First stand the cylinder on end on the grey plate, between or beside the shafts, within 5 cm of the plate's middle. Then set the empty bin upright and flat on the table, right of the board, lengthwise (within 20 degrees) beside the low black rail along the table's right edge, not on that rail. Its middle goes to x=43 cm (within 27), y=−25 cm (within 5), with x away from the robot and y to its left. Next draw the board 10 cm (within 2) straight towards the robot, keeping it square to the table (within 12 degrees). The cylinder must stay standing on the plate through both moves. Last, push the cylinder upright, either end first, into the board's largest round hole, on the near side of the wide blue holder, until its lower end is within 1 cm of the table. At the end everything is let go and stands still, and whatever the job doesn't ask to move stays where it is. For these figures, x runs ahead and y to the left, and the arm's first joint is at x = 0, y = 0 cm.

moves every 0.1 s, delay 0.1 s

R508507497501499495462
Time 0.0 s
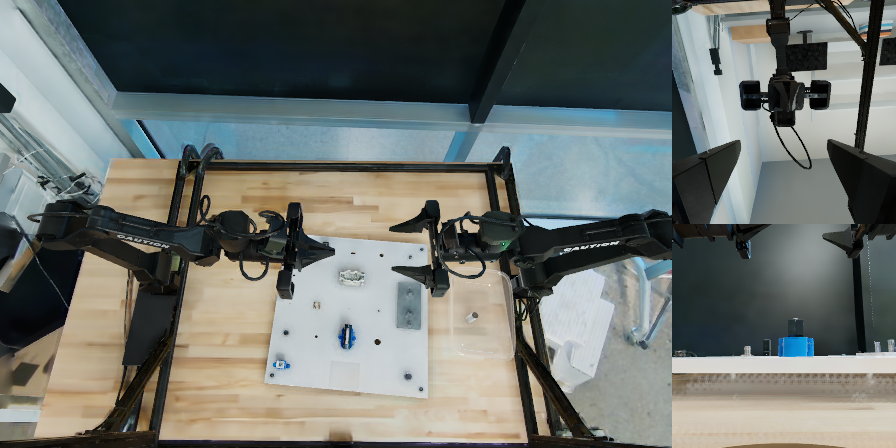C566 R528690324400504500499493400080

R516516495502497490462
R527527491504495483474
R536534488505493478493
R541538486505493476500
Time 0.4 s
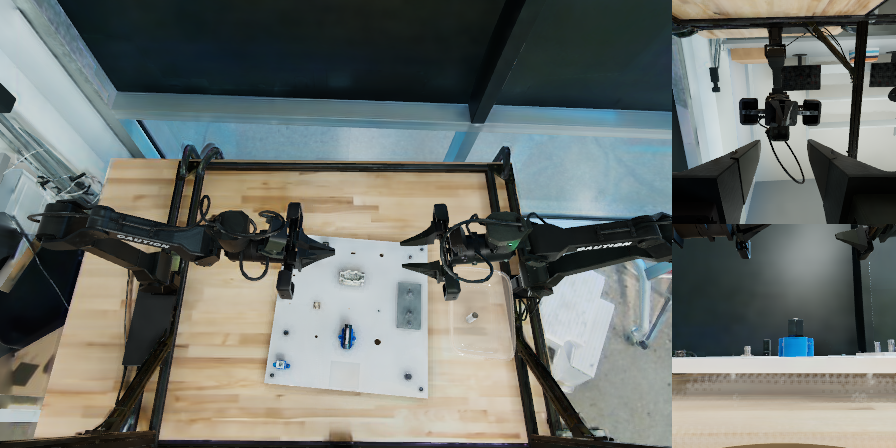C566 R536697321402520497503497400043

R542539485505493475500
R542539486505492475500
R543539486506492475500
R543539486506492475500
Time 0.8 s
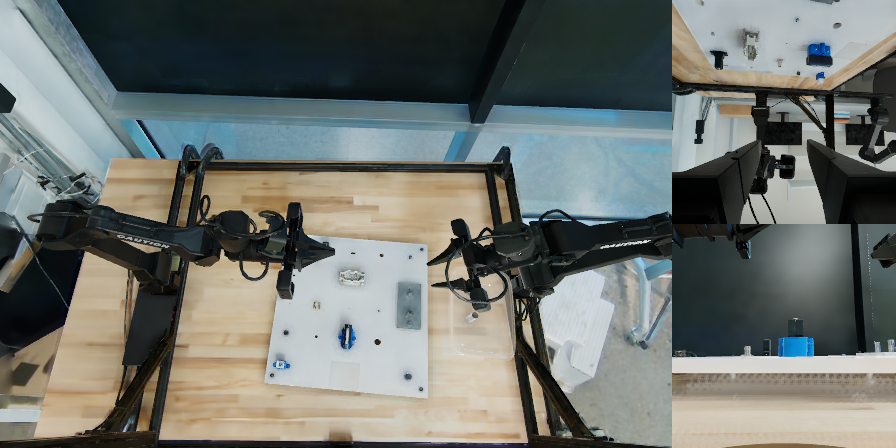C566 R553712315416553489514502401042

R543538486506493475500
R543537487506493475500
R543537487506493475500
R541538488505493475500
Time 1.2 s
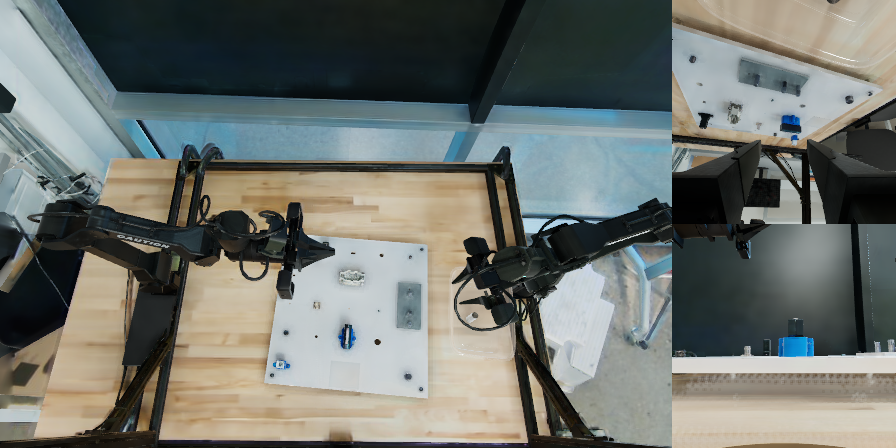C566 R571726310439578487526504404042

R539539489506493474500
R532537493504496483500
R526535494502498491500
R516529497501500496500
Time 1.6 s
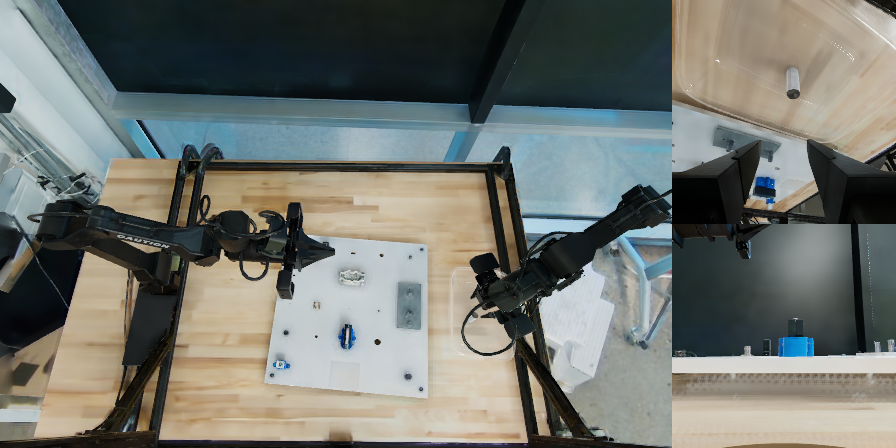C566 R585741306465593488535501406042

R509520499
R504510500
R502504501
R501501501
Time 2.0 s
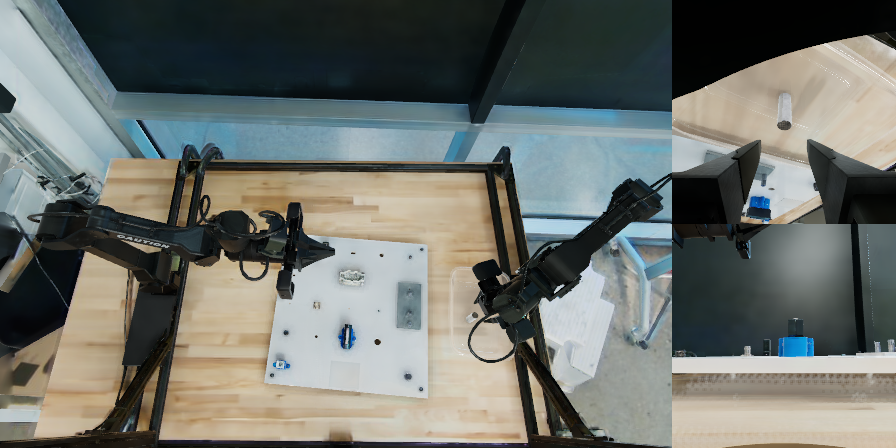C566 R588748305467594489535501406042

hold
hold
hold
R499509500500500499488
R498516499500500499488
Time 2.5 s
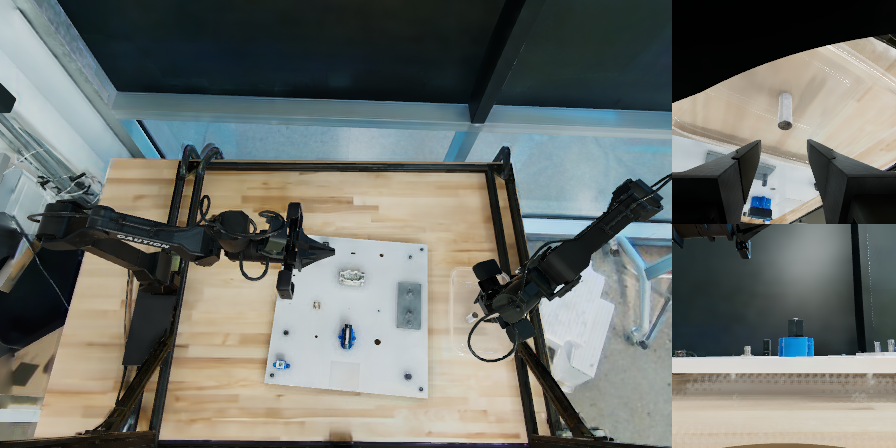C566 R588748305467594489535501406040

R498521498500500498492
R497523498
R497519498
R498514498500500499500
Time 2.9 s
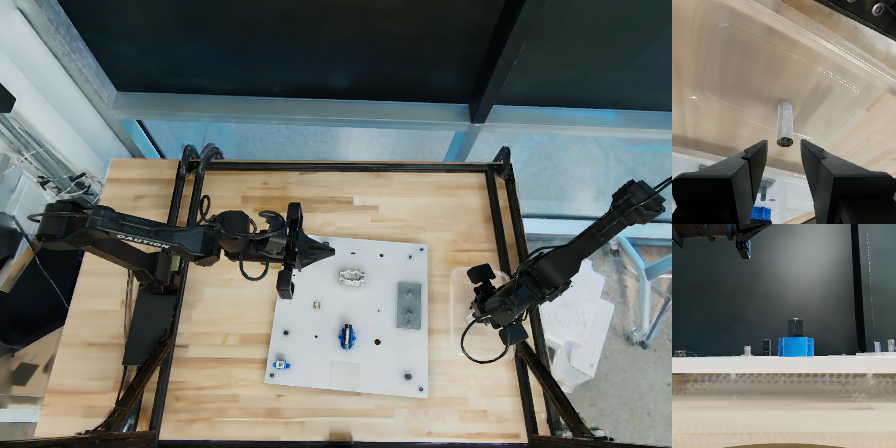C566 R587755305466593488534501406030

R499507499500500499470
R500503500500500499470
R501501501500500499483
R501501500500500499485
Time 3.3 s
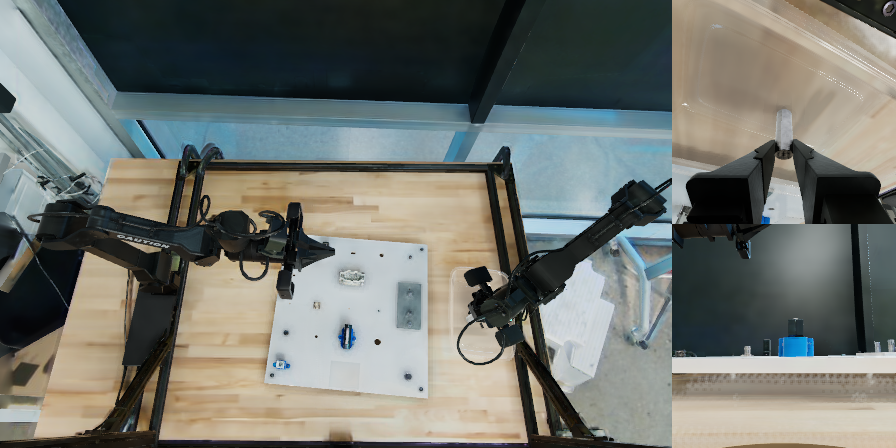C566 R586758304467594488534500406016

R500500500500500500485
R500500500500500500485
hold
hold
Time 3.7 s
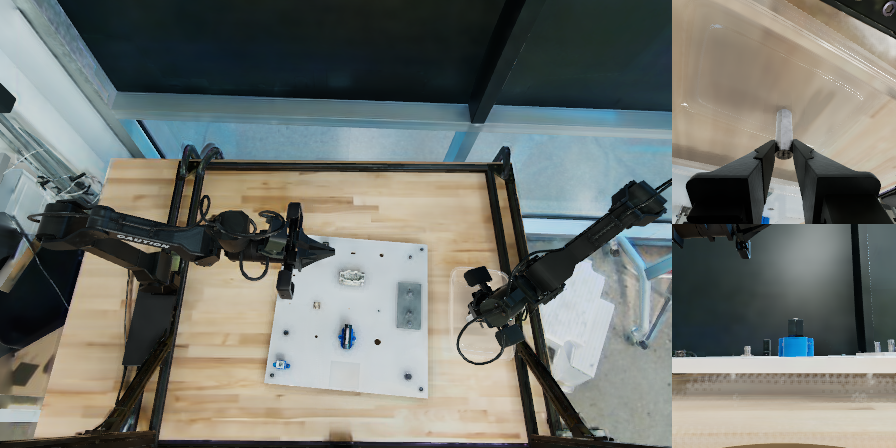C566 R586758304467594488534500406016

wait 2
R499489500
R500479500
R496461500
R494450500
R473458504499501501490
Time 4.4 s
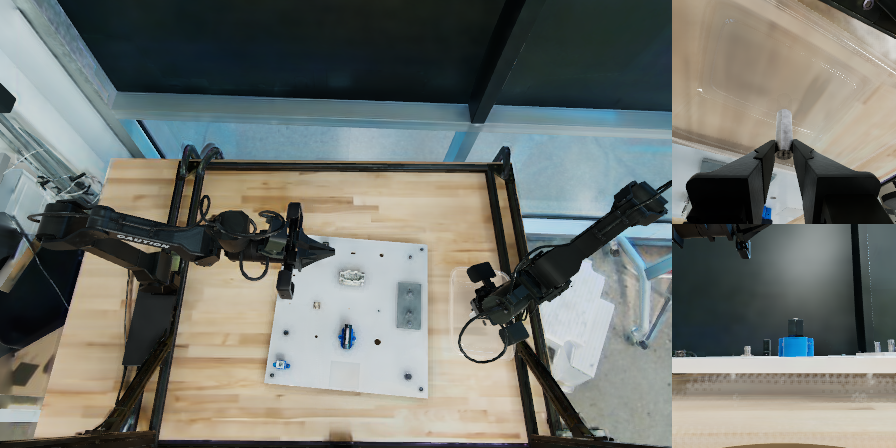C566 R586748305469595490534501406016

R454473509500503501490
R442489513500504501490
R439497512500504501490
R441501513500505501490
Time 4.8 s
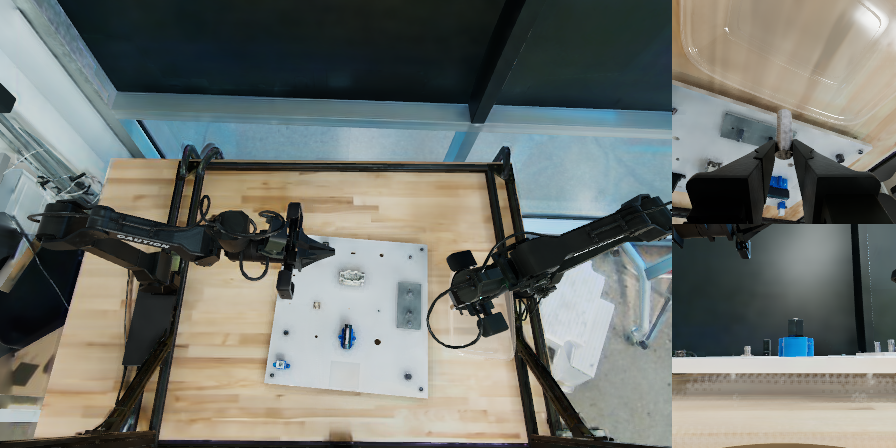C566 R568739308469595491530501405016

R445501511500504501490
R461510508500503500490
R473517505
R488523502
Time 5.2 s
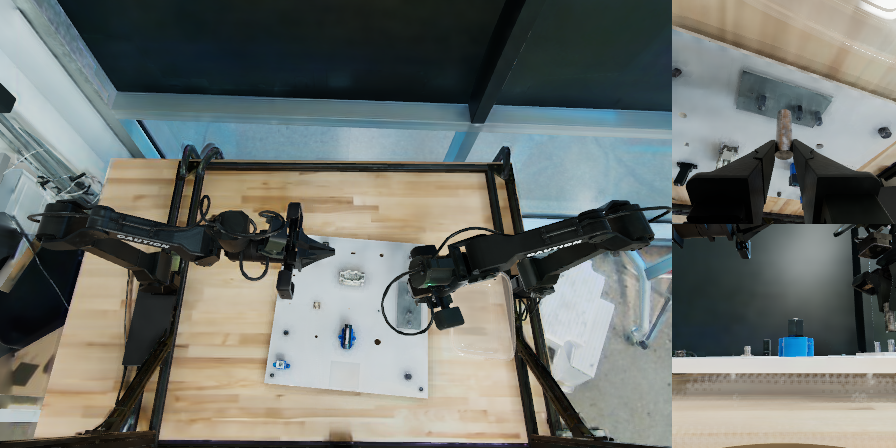C566 R550742312468595492525501403016

R496522501
R499516500
R499512500
R499505500
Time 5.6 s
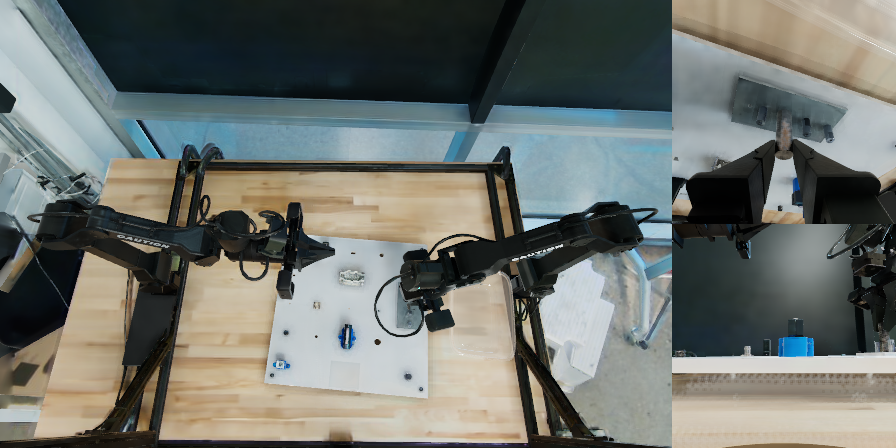C566 R548750313468595492525501403016

R501503500
R502503500
R502502501
R502503500
R502503500
R502502500
R502503501
R501503501500501499514
R502503500500501499510
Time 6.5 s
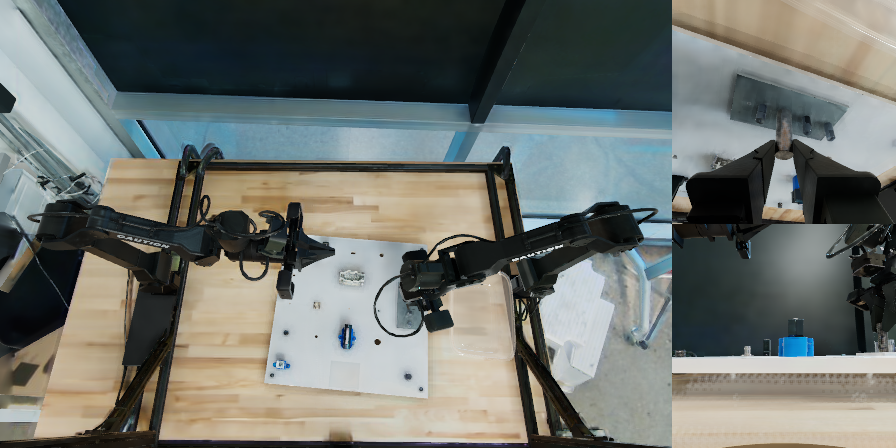C566 R547750312467594492525501403016

R502503500500500499508
hold
R502489501500500500509
R504478501500500500508
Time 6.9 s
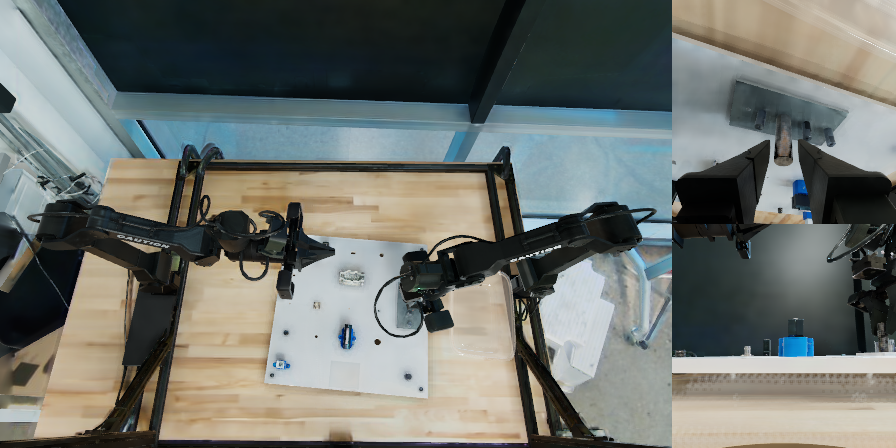C566 R548751312468595492525500403026

R517472507497502500505
R530473514494505499500
R546486521491510496507
R553497525489512495507
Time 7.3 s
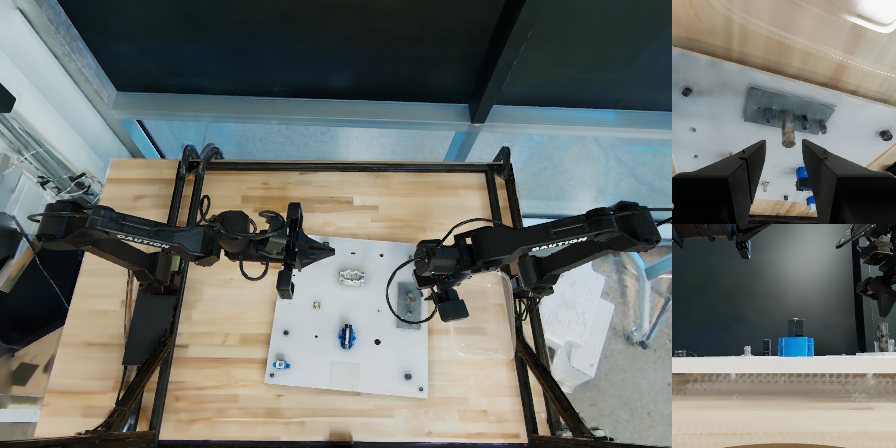C566 R556741317469595489519495402034

R558505527487513493500
R557504527487513494500
R555503525487513495500
R553503524488513495500
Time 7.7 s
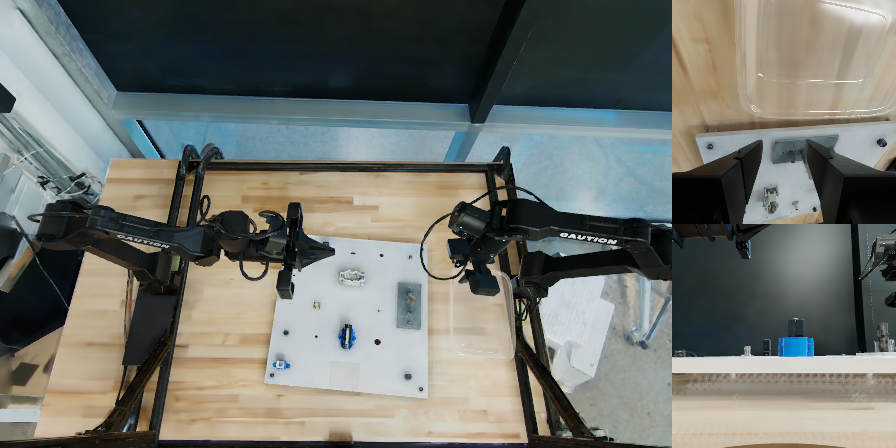C566 R579741327474594478500477403039

R544509518491509496500
R535516513494506498500
R522517506497503499500
R513514502
